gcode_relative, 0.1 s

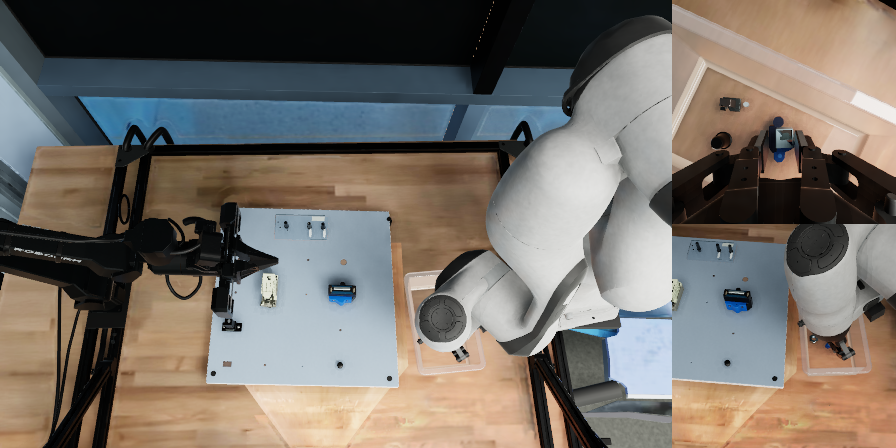R 214 90 24, -22 -13 -97, -51 86 0, 24. Camera 449 299 1080, -1 -39 -92, -100 0 1

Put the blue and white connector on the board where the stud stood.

G91 G1 X0.4 Y0.3 Z0.2 A0.0 B0.0 C0.0 S0.4
